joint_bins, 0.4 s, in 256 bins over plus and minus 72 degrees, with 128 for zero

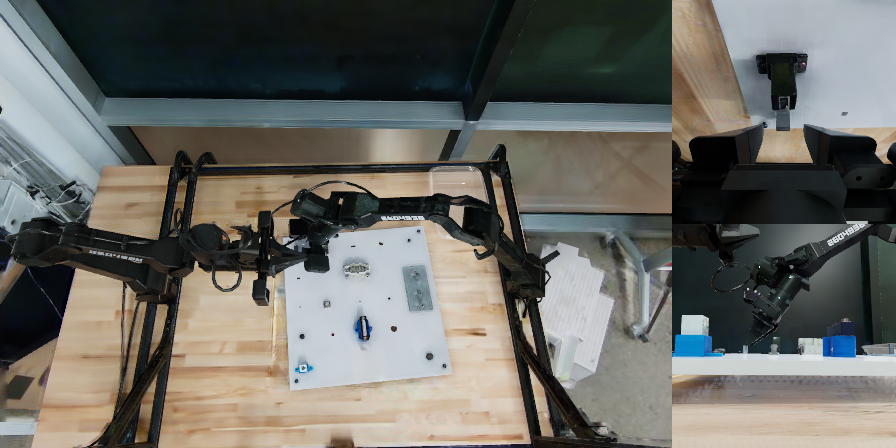R joints -13 133 107 -31 -11 -15, 564 -101 60, 55 6 -83, -9 100 1, 43. Camera 479 293 1059, -1 -42 -91, -100 1 0

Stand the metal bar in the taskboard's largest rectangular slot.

121 112 127 112 124 122 142
